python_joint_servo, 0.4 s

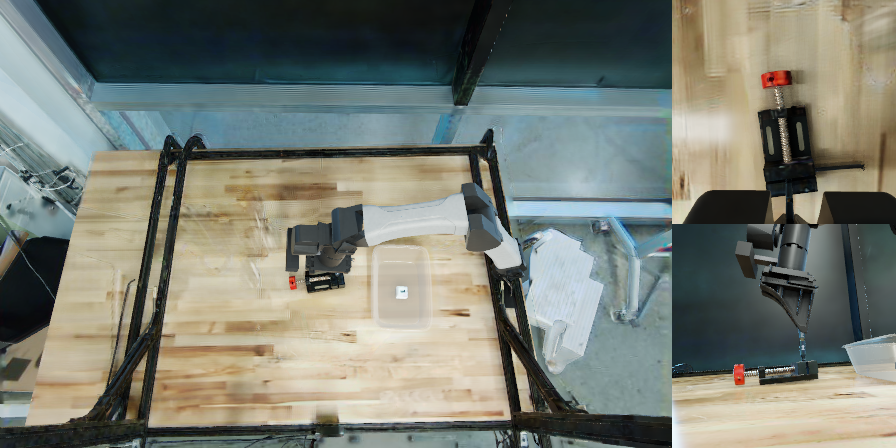R joints 2 123 112 -65 0 2, 429 15 100, 23 0 -97, 0 -100 0, 5. Camera 437 315 1067, 0 -39 -92, -100 1 0
arm.servo_j([0.034, 2.148, 1.947, -1.139, 0.006, 0.032])
arm.gripper.move(0.005)

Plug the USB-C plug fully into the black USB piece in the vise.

arm.servo_j([0.034, 2.225, 1.957, -1.148, 0.002, 0.027])
arm.gripper.move(0.000)
